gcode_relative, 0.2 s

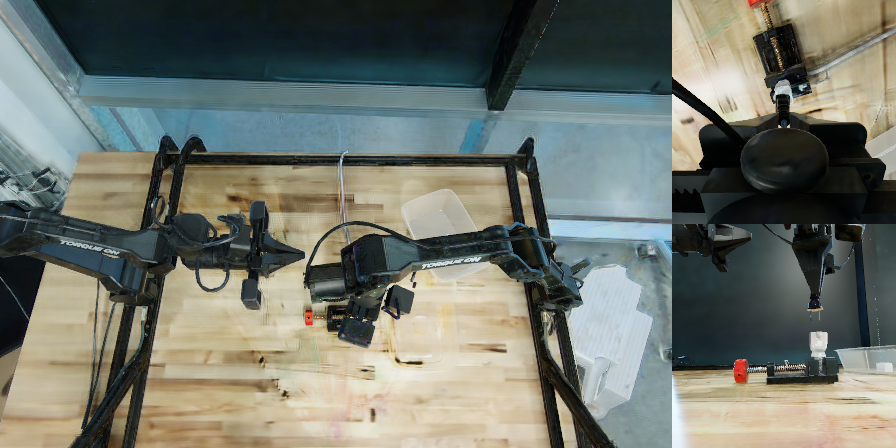R 419 56 149, -1 0 -100, -29 -96 0, 10. Camera 472 299 1040, 1 -42 -91, -100 -2 0

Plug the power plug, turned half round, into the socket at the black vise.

G91 G1 X-0.1 Y-0.2 Z-3.6 A-0.4 B-0.3 C4.8 S0.0
